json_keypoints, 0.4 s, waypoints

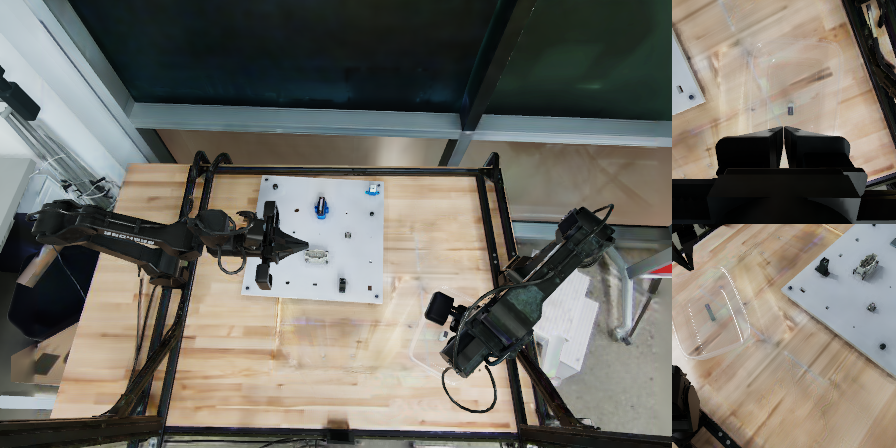R 197 145 186, 1 -18 -98, -91 41 -9, 0. Camera 465 313 1025, 1 -44 -90, -100 -2 0
{"arm": {"points": [195.1, 166.8, 304.2, 205.8, 141.0, 187.1, 187.6, 149.1, 185.4]}}

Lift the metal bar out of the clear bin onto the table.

{"arm": {"points": [212.5, 188.0, 187.6, 226.4, 142.4, 74.0, 175.0, 164.8, 72.5]}}
